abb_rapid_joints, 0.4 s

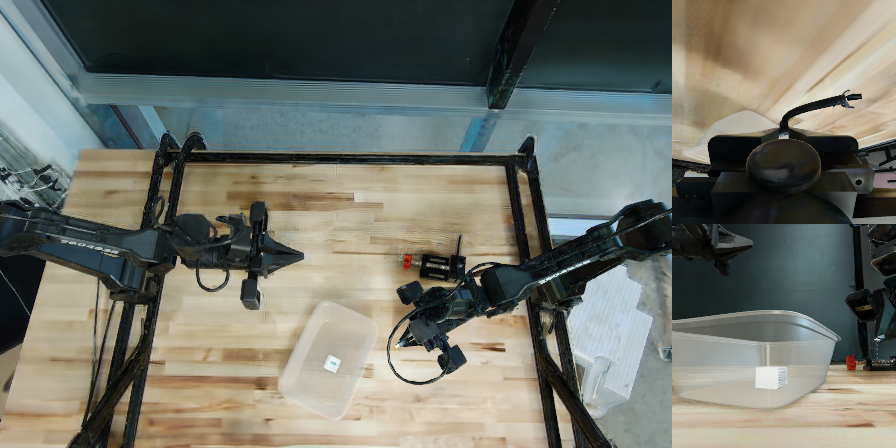R joints 16 81 34 -3 -6 -13, 324 110 67, 59 28 -76, -49 87 -6, 10. Camera 465 296 1044, 1 -42 -91, -100 -2 0
MoveAbsJ [15.7,80.9,33.6,-2.5,-6.0,-13.0], vmax, fine, tool0;
g_MoveTo 10.0;

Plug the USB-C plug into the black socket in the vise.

MoveAbsJ [13.0,79.6,49.5,-36.2,-2.8,-24.2], vmax, fine, tool0;
g_MoveTo 0.0;
